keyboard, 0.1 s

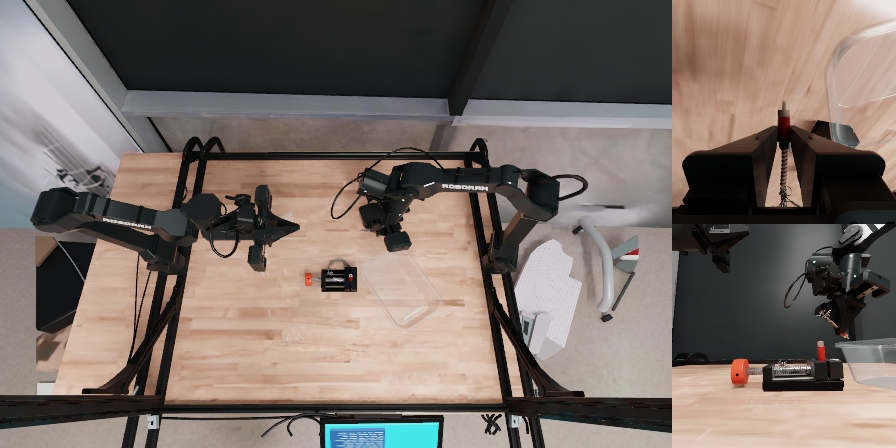R 117 929 404, -24 96 -15, 29 -7 -96, 11. Camera 1028, 0 91 42, 100 0 0

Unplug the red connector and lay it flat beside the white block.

> d6 f6 w10 e1 l4 x11
